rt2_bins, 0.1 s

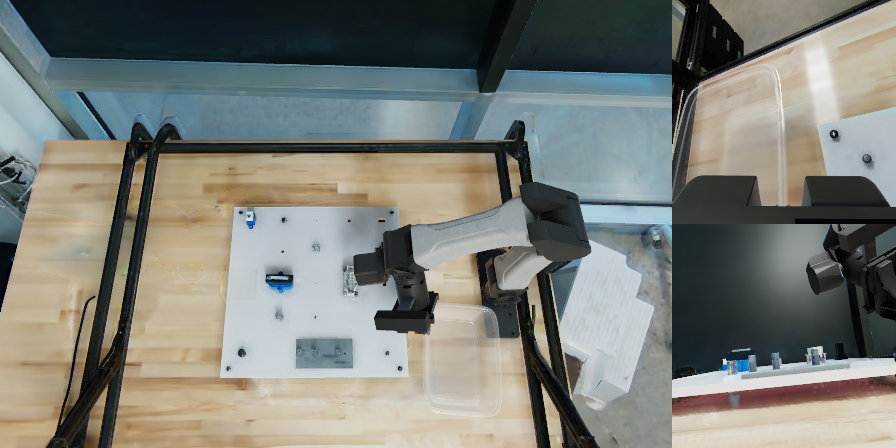R 175 91 78, -22 69 -69, 91 -12 -40, 5. Camera 367 293 1086, -1 -39 -92, -100 1 1

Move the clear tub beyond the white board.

0 139 127 135 128 128 119 255
